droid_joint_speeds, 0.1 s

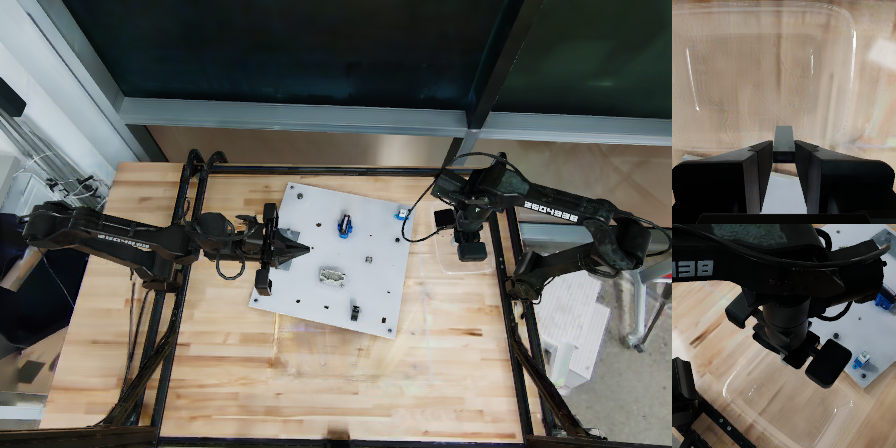R joints -31 75 57 -72 -1 -34, 175 -100 136, 1 1 -100, -5 100 1, 16. Camera 473 314 1055, 1 -43 -90, -100 -3 0

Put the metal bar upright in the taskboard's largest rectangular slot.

[0.63, 0.16, 0.12, 0.09, -0.06, 0.82, 1.00]
